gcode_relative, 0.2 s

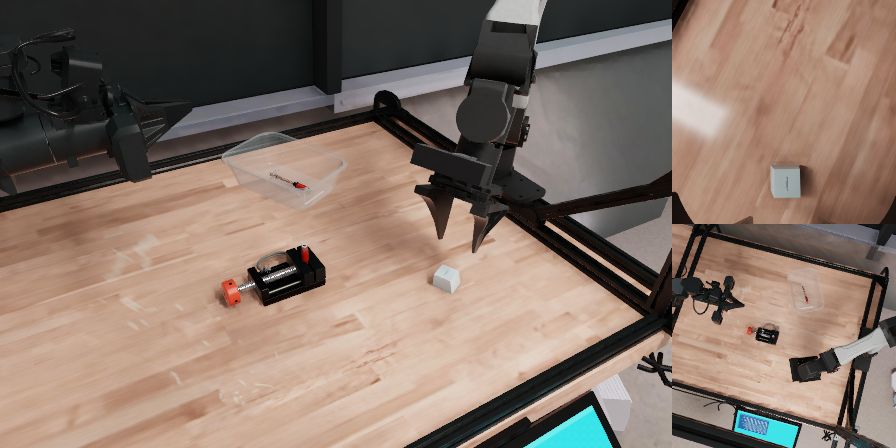R 221 165 73, 39 18 -90, 42 -91 0, 50. Camera 676 622 545, -39 -71 -59, -88 48 0

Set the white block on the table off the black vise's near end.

G91 G1 X2.3 Y0.5 Z-6.3 A0.0 B0.0 C0.0 S50.2
